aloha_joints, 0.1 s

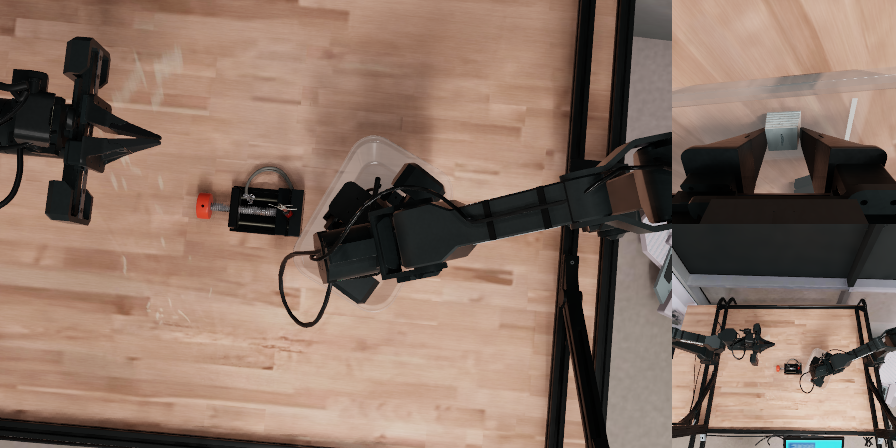R joints 17 96 51 -35 10 47, 297 61 19, 21 -13 -97, 51 86 0, 30. Camera 336 136 1054, 1 -7 -100, -100 -10 0
[0.300, 1.683, 0.891, -0.618, 0.174, 0.824, 0.37]

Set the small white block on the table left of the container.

[0.305, 1.664, 0.924, -0.670, 0.173, 0.830, 0.00]
